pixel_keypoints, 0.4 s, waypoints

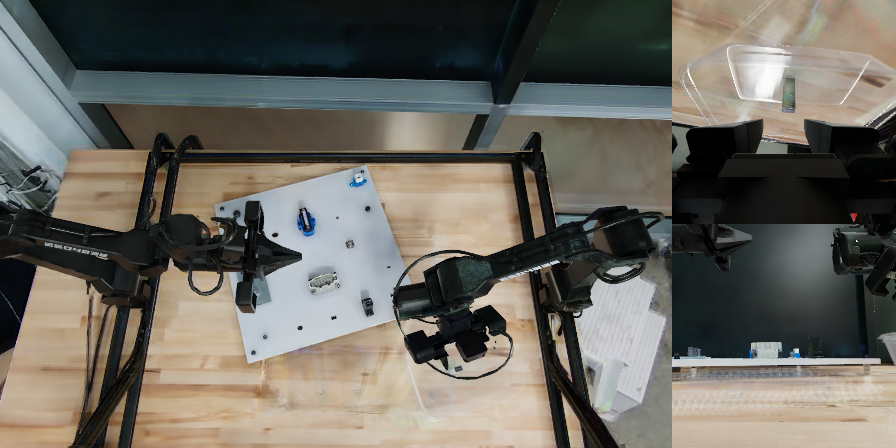R 236 266 939, 18 84 51, 94 -29 16, 43. Camera 1049, 0 -41 -91

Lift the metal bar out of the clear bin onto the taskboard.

R614652536607724534631707533
